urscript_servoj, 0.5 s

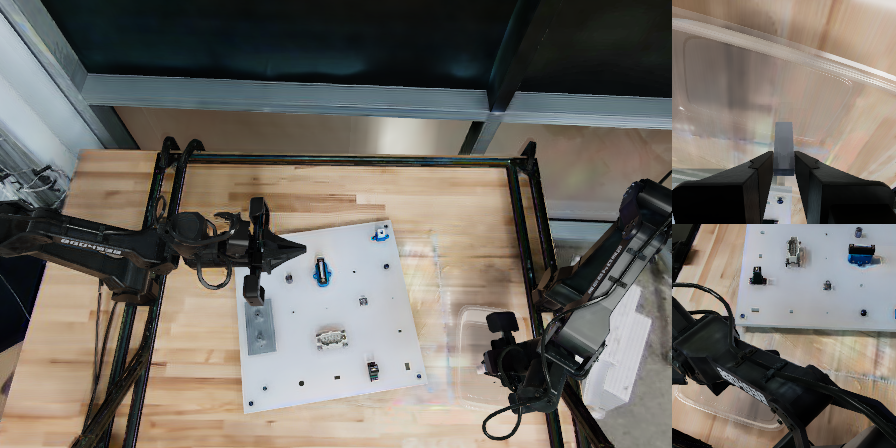R joints 57 69 36 -42 19 45, 165 159 66, 40 4 -92, -16 99 -3, 16. Camera 484 302 1043, 0 -42 -91, -100 -2 1
servoj([1.0029, 1.2081, 0.6258, -0.7249, 0.3247, 0.7885])
rq_move(205)

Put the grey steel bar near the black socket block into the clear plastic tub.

servoj([1.0012, 1.2234, 0.5735, -0.6498, 0.3196, 0.7888])
rq_move(255)
